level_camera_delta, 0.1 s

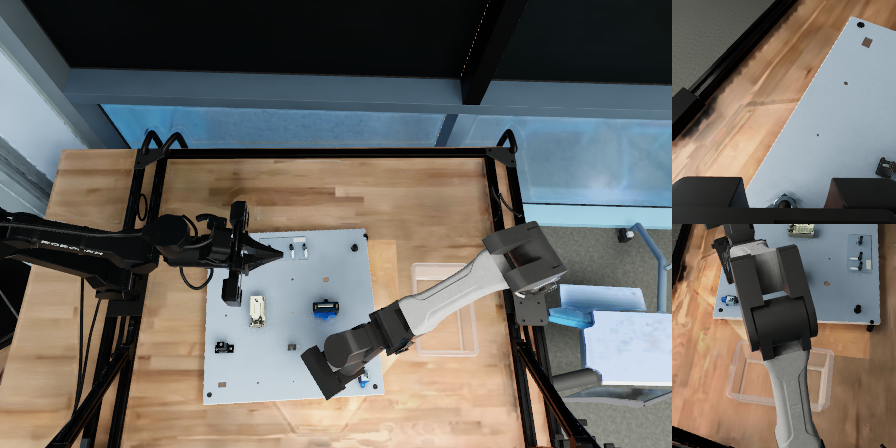R 5 1033 97, -56 74 -37, -54 1 84, 16. Camera 1079, 1 92 39, 100 -1 0

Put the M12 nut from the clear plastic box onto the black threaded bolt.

R500500500500500500528
